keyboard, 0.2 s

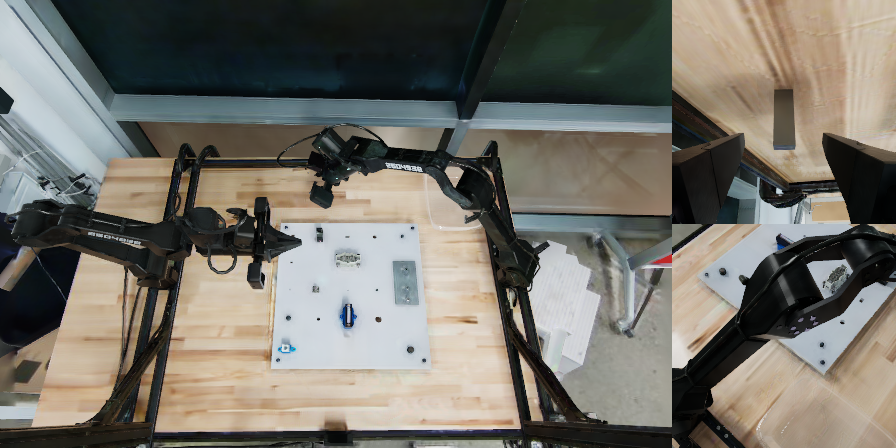R -54 960 584, -55 82 14, -26 -1 -96, 59. Camera 1010, 0 90 43, 100 0 0

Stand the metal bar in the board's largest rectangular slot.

> f1
